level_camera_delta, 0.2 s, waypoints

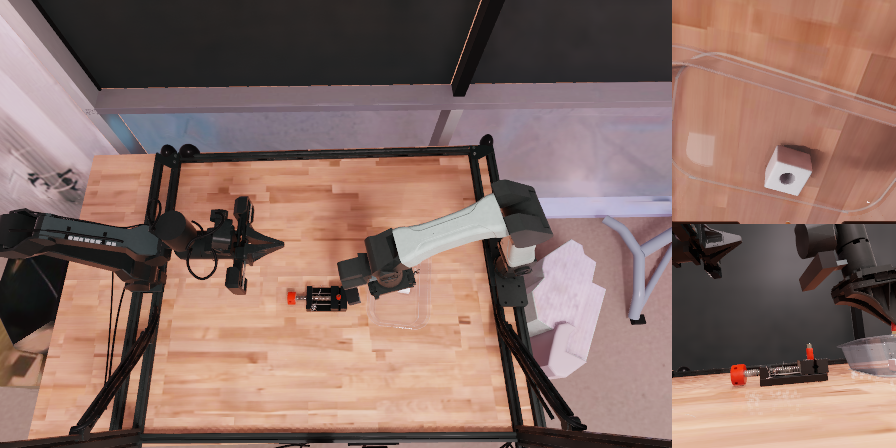R 176 972 275, 18 98 5, -22 -1 98, 9. Camera 1065, 0 92 39, 100 0 0

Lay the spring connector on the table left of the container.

R499488478500511515491
